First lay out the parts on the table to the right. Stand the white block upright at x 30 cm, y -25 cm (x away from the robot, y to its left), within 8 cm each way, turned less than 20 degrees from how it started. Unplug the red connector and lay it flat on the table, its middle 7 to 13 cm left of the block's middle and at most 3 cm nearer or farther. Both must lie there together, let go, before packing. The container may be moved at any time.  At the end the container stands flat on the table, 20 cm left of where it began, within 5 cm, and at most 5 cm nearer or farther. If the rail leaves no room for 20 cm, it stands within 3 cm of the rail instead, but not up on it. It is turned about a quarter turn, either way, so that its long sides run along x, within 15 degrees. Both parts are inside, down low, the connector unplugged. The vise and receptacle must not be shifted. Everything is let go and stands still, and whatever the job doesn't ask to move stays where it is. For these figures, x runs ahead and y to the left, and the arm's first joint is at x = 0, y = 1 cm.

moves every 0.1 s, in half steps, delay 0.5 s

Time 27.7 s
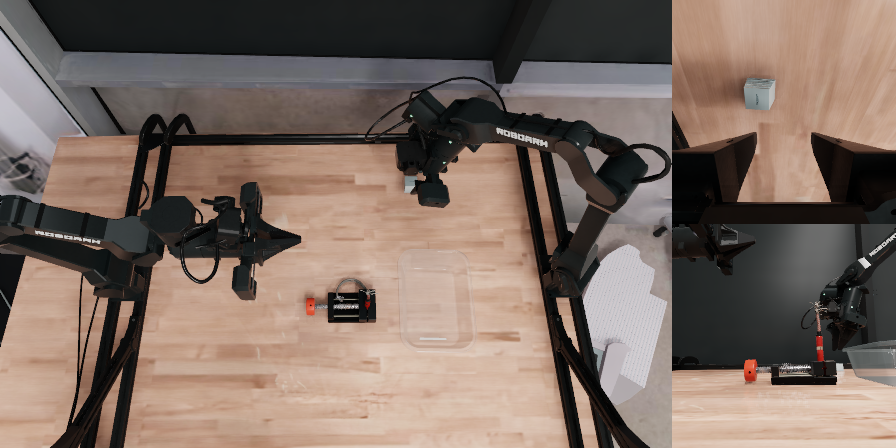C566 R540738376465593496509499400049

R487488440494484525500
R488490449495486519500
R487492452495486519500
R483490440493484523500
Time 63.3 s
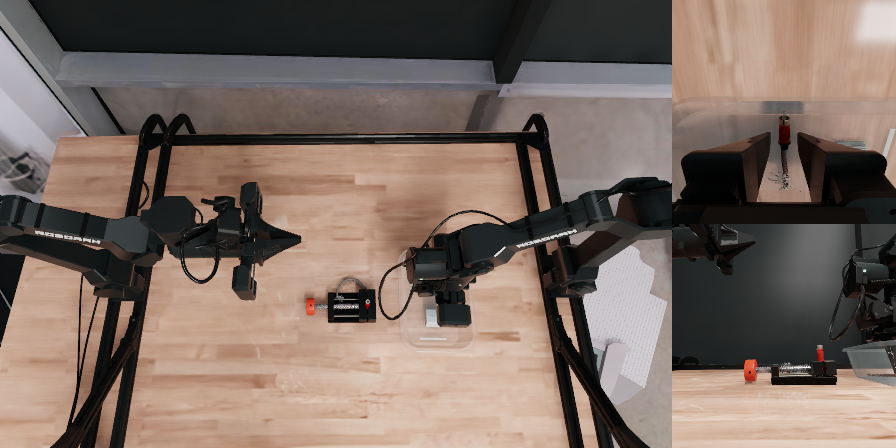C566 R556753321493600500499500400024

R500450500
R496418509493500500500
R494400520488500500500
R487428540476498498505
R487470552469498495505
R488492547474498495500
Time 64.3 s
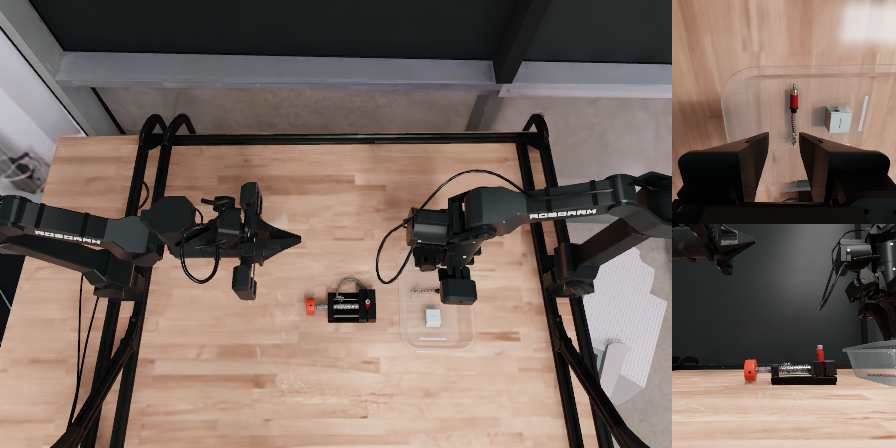C566 R554735327494599489499489401028

R494500518490500499500
R496500512493500500500
R496500509493500500505
R495498510493500500505
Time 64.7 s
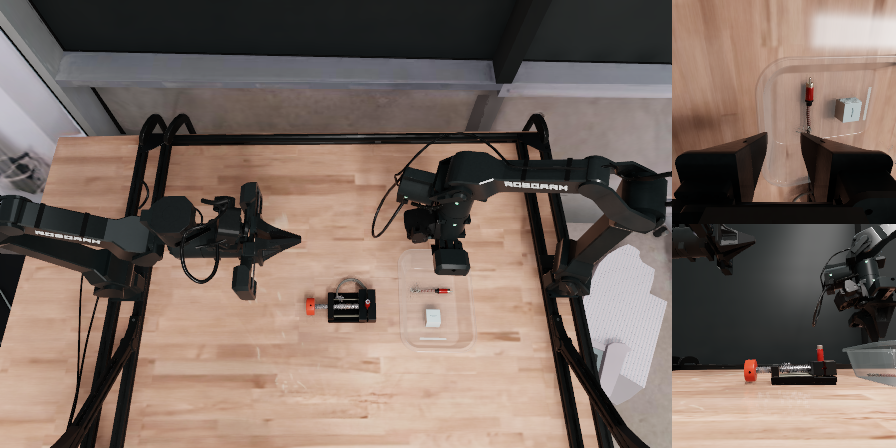C566 R553735335497597474499474403029

R496498512495500499500
R497500511495498499500
R497500511493498500500
R497500507
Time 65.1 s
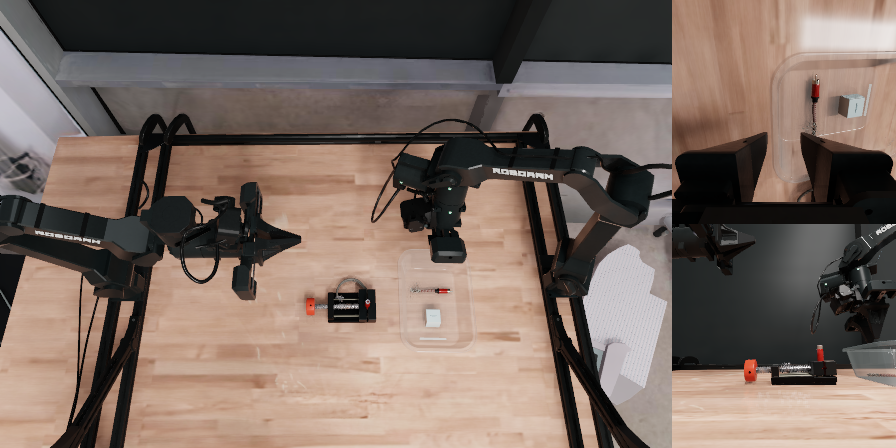C566 R552735338498595468499468405030

hold
hold
hold
hold
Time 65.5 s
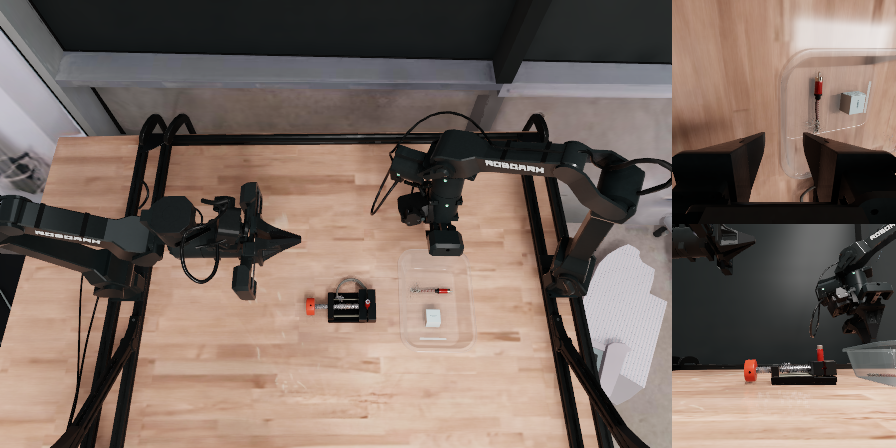C566 R551735340499593464499464407034

R499514494
R498530489
R498542485
R500544484
R501528490
R499520491
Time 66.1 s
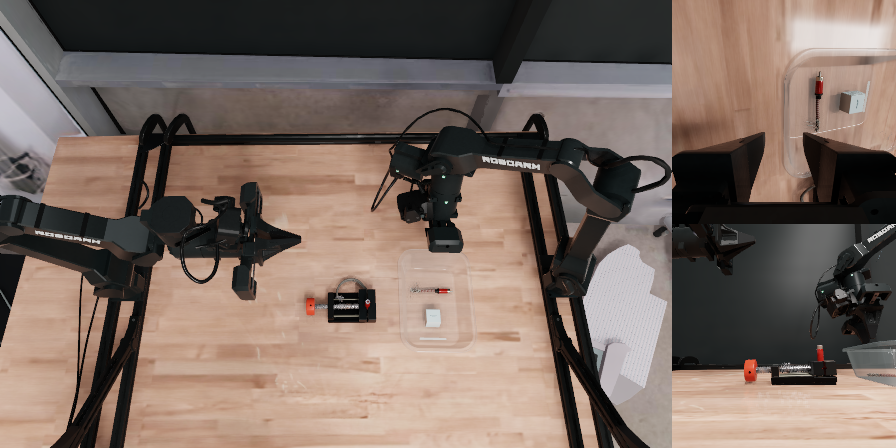C566 R551736340499593462499462407034

R498524492
R502518492
R501506497500498500466
R500498500500498500466
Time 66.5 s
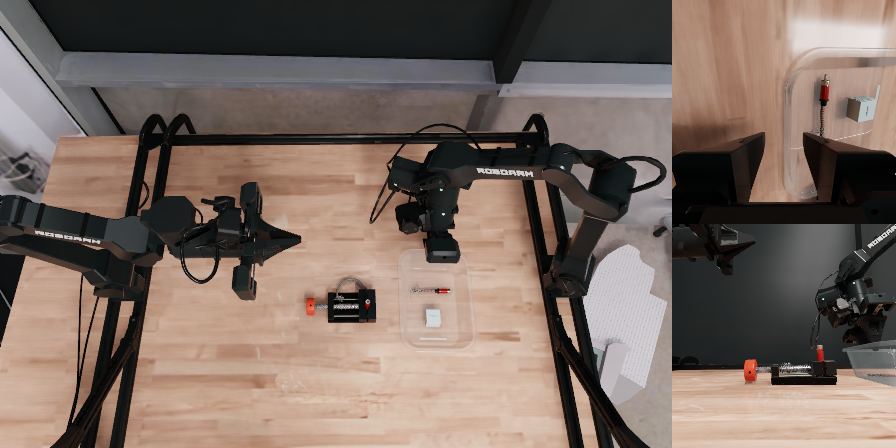C566 R551743338499593462499462407034

R500500500500500500478
R500502500500500500494
R502500499500500500494
R500500500500500500494
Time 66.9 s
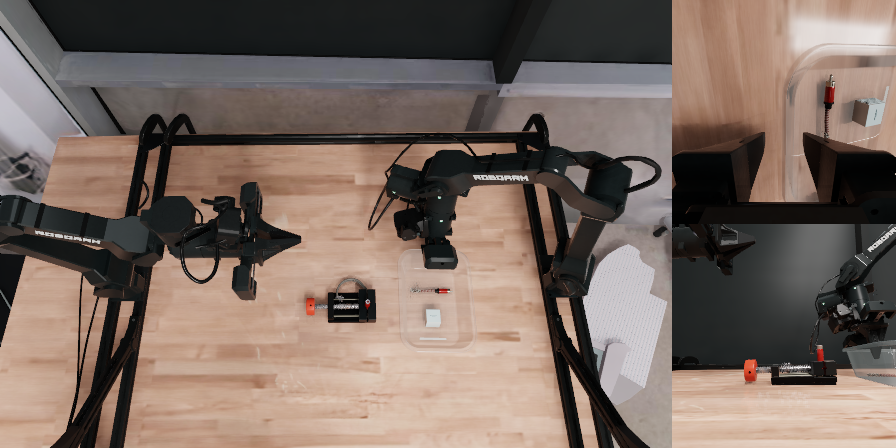C566 R550747337499593462500462407027

R502486499
R502472499
R500468500
R500472500
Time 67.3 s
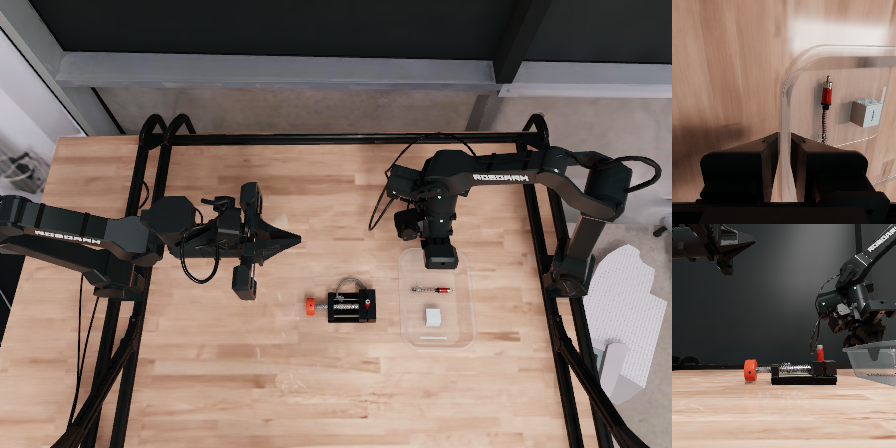C566 R551746336500593462500462407006

R500484500
R500494500
hold
hold
R505500490500508500494
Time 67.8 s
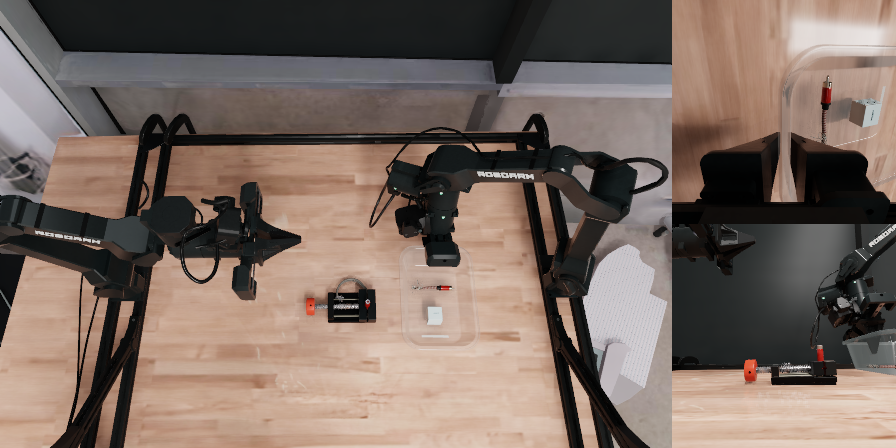C566 R551742336500593462500462407006

R512500481500516500494
R522500466500528500494
R529500455500536500494
R531500446500540500494
R528498446500542500494
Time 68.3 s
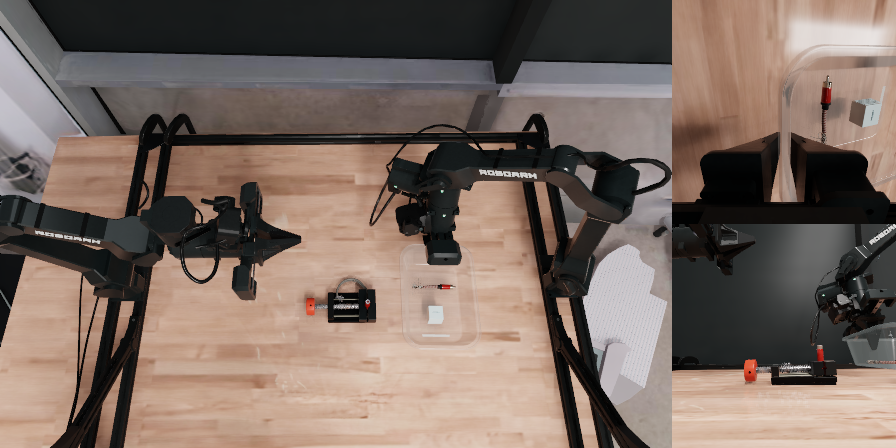C566 R551740336499593462499462407006

R527498444500542500494
R528500441498542501494
R527502440498542501494
R524502439500540500494
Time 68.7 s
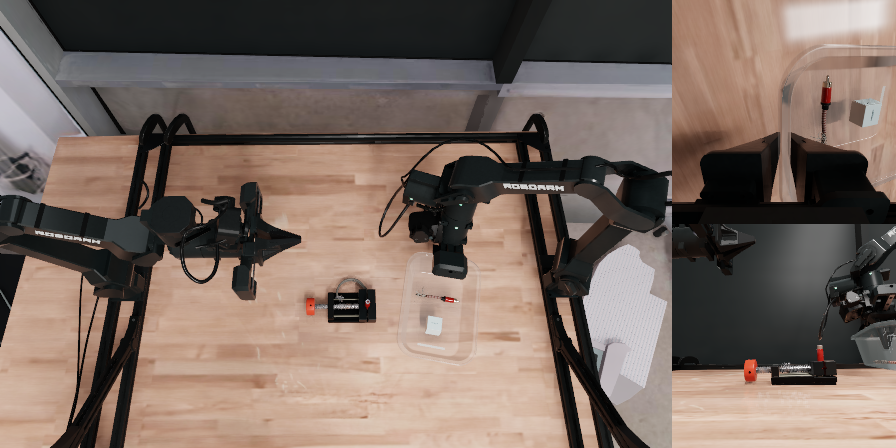C566 R555740329492593464481463409006

R523500437500540500494
R519498435501542502494
R517500431499542503494
R516498430498542501494
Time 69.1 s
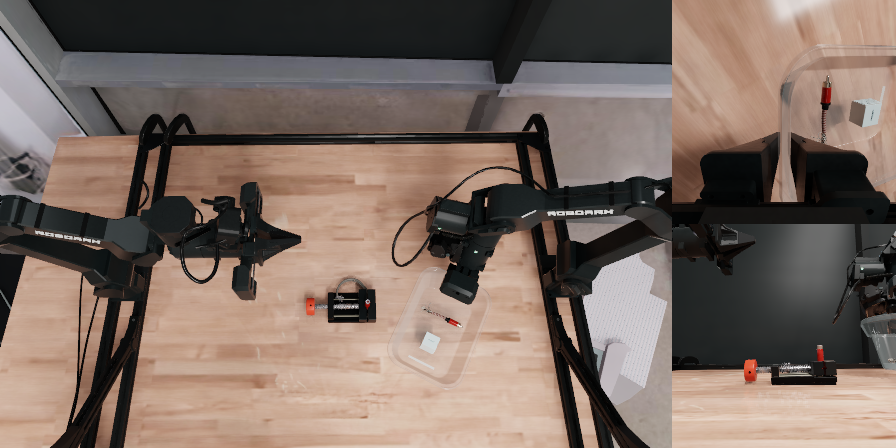C566 R561740317482593467456463418006

R514500431498542501494
R512498430498540501494
R505498457498524501494
R504498456500524500494
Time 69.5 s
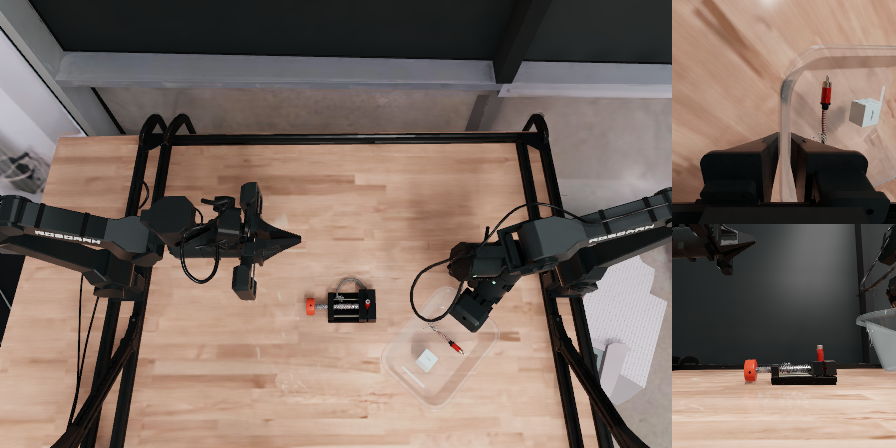C566 R565740304473593474435463434006

R504502441501532502494
R502500452499526503494
R500502453498526501494
R498504445500528500494
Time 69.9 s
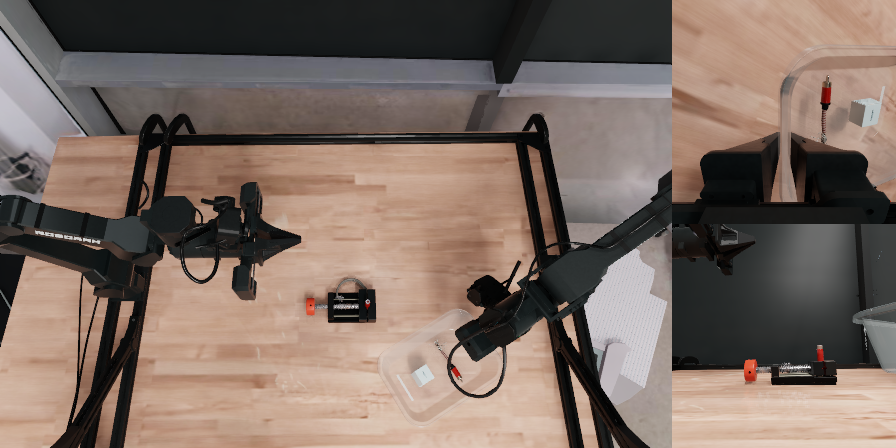C566 R568740291467593482419462454006

R499502452498526501494
R499504463500520500494
R500508465500518500494
R499506463498518501494
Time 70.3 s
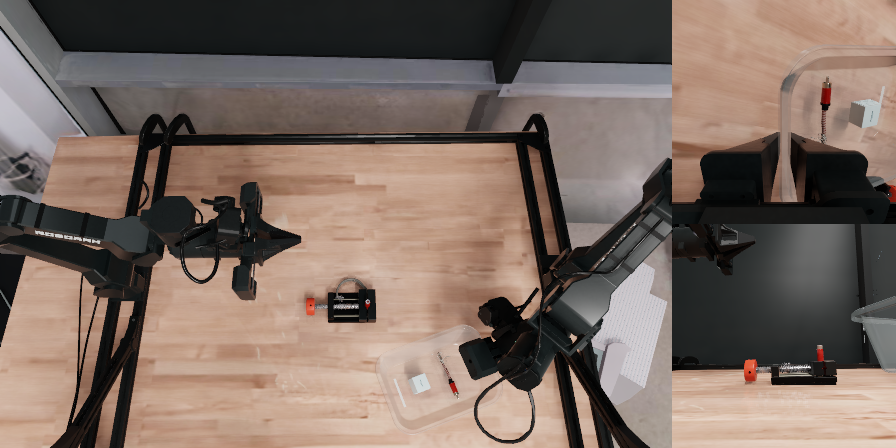C566 R569740281464593489413462468006

R497506472500514500494
R498502480500510500494
R500506488500506500494
R500510493500504500494
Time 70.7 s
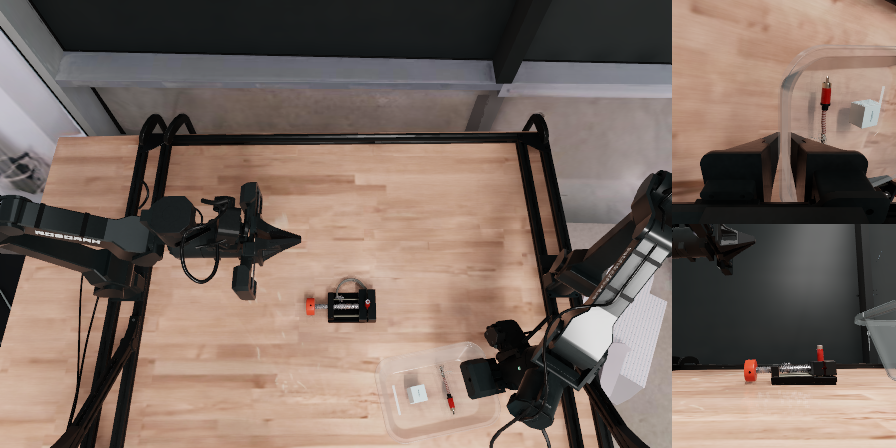C566 R569741272463593495409462483006

R499510491500504500494
R499510491
R498510492498504501494
R499510494498504501494
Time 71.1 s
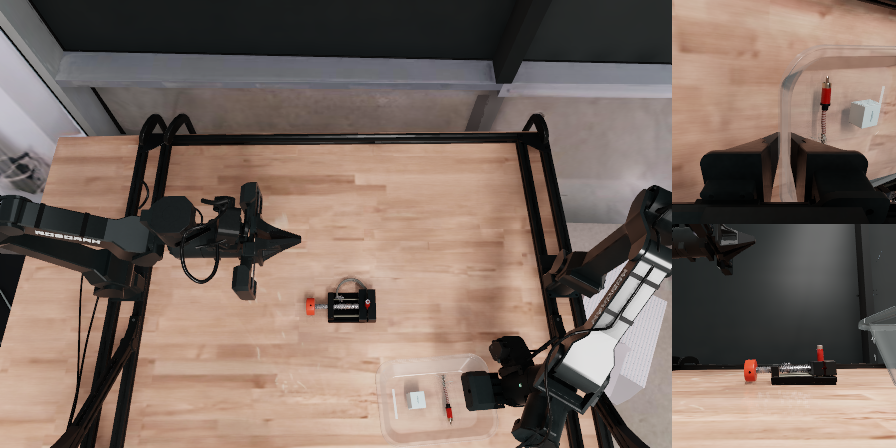C566 R569743267462593498408462492006

R500508496
R501502497
hold
hold
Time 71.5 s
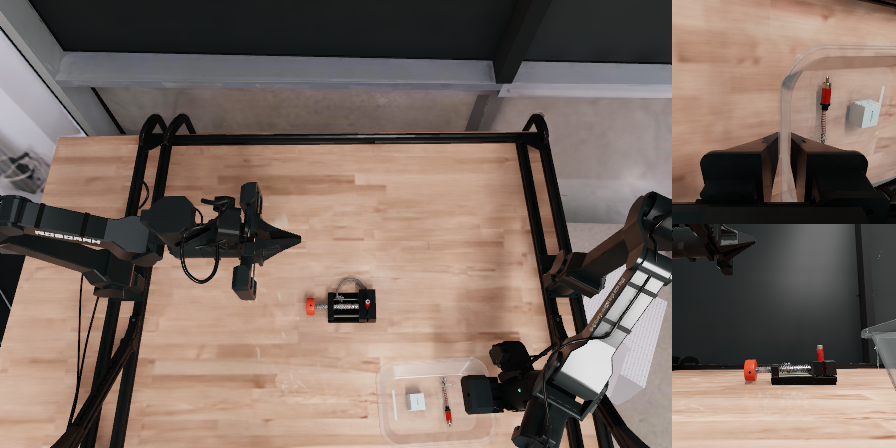C566 R569745266462593499408462494006

hold
R500502500502502499529
R500500500502502499529
R500500500500500500523
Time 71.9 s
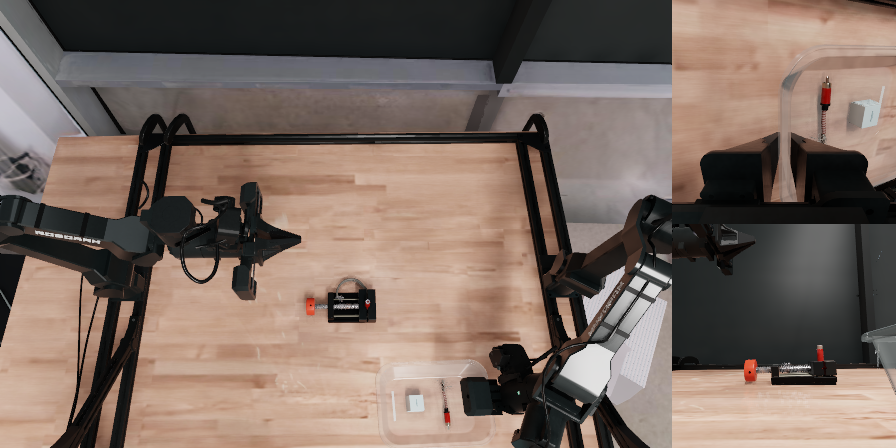C566 R568746265462592499408462495006

R499500498498500501505
hold
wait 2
R509476499
R518454503
